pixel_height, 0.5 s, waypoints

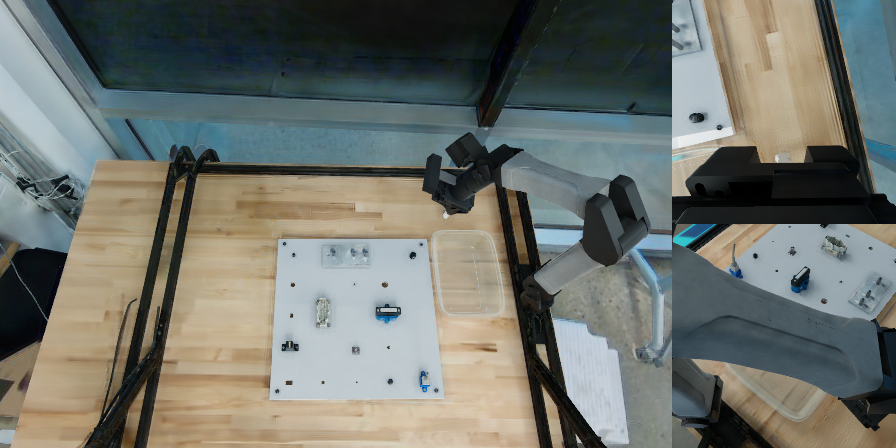R 321 980 521, -33 94 9, 22 -2 98, 16. Camera 1039, 2 90 44, 100 -2 0

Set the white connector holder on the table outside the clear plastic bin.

R451215035498501501484
